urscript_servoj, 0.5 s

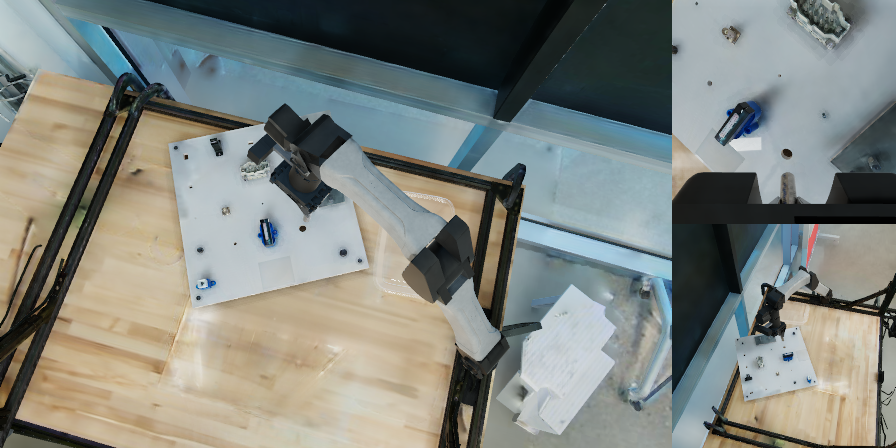R joints -30 132 130 -78 -16 -5, 402 -182 119, 27 16 -95, -37 -90 -25, 13. Camera 292 34 945, 6 -24 -97, -97 -26 0
servoj([-0.5208, 2.3015, 2.2622, -1.3688, -0.2719, -0.0840])
rq_move(209)

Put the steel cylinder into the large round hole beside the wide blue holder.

servoj([-0.5174, 2.3466, 2.2594, -1.3384, -0.3130, -0.0984])
rq_move(255)
